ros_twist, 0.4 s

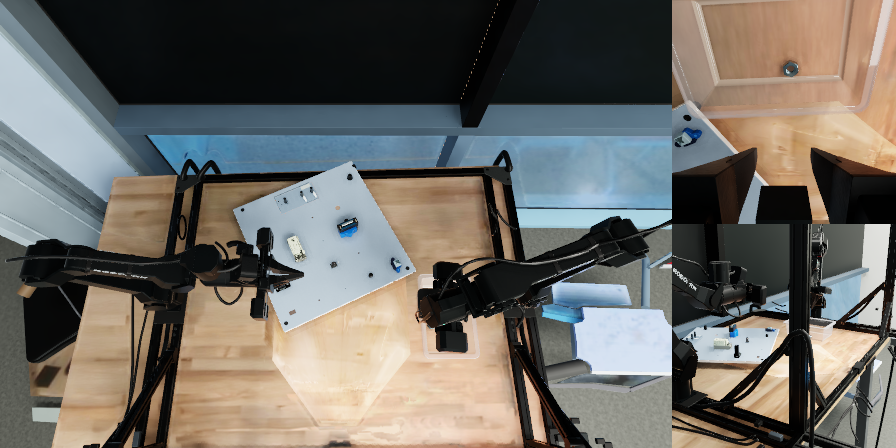R 237 65 147, 26 -1 -97, 5 100 0, 42. Camera 433 229 1079, 3 -38 -92, -100 0 -3

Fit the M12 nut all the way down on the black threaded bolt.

twist: {linear: {x: -0.038, y: 0.010, z: -0.113}, angular: {x: 0.01, y: 0.27, z: 0.00}}
gripper: {position: 0.040}
